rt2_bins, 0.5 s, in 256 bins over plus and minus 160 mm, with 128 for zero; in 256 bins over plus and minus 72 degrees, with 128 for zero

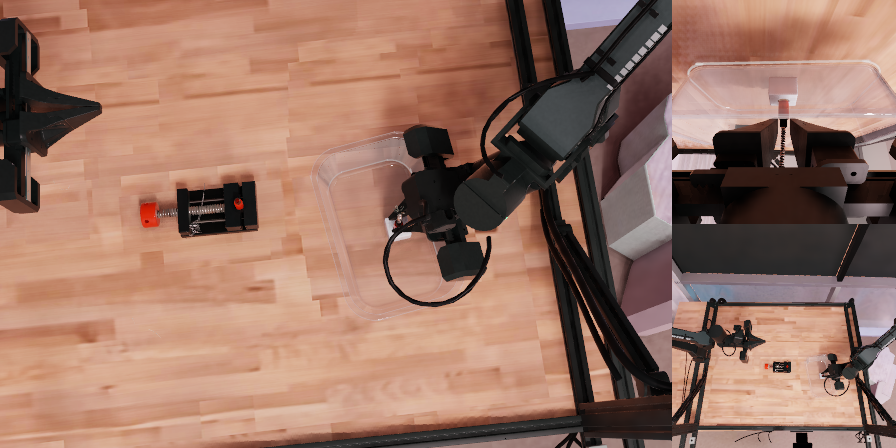R 227 105 49, 71 9 -70, -13 99 0, 12. Camera 336 342 1095, -3 -23 -97, -99 11 0

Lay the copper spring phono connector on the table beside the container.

0 128 128 141 128 128 128 255
